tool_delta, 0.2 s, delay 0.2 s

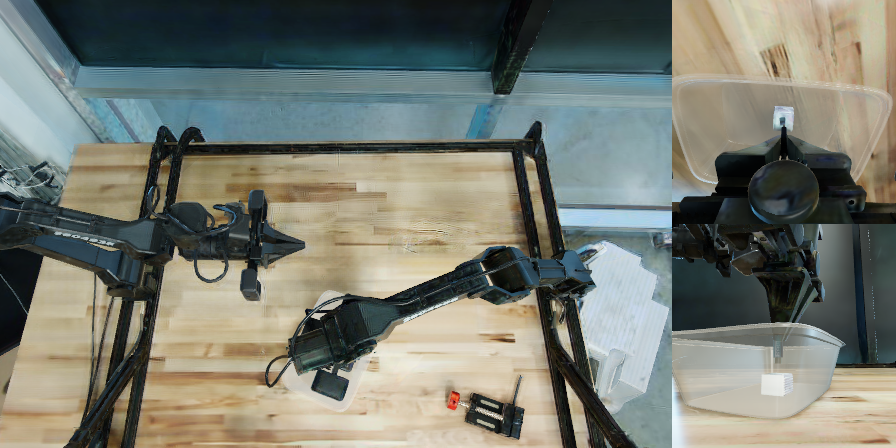R -14 959 163, -15 99 4, -34 -1 -94, 7. Camera 1032, -2 91 42, 100 2 0

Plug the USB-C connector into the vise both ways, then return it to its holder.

R501499505501500502493
